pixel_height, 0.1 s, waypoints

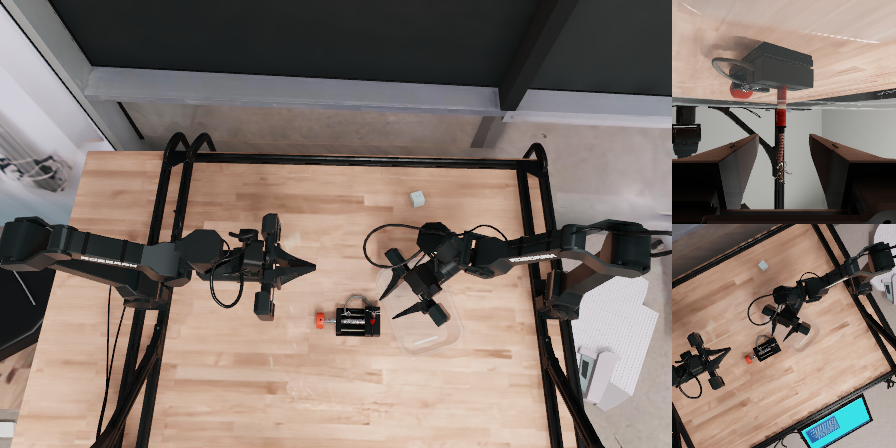R 124 1034 241, -75 44 -50, 55 0 -83, 44. Camera 1124, 1 92 39, 100 -1 0

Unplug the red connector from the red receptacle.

R383312084500500500499
